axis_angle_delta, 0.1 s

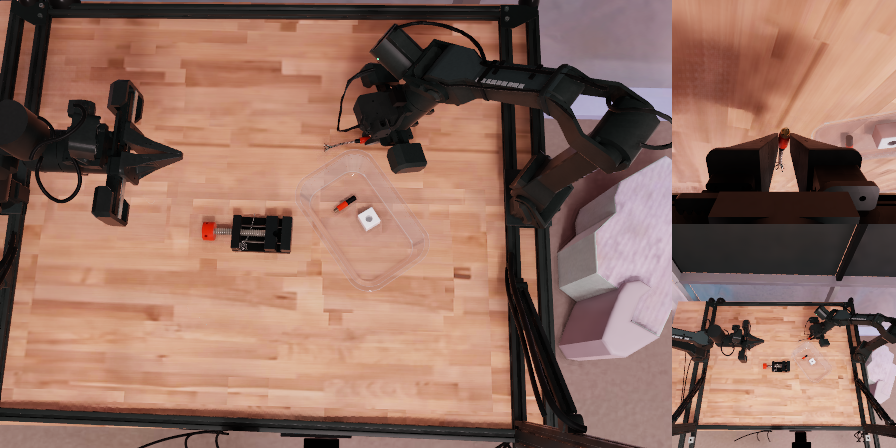R 275 -113 42, 50 17 -85, -31 95 1, 11. Camera 319 288 1104, 1 -23 -97, -100 -3 0

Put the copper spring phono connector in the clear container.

position: 0.2 -0.8 3.3; rotation: 0.02 0.46 0.89 0.2; gripper: 0.0
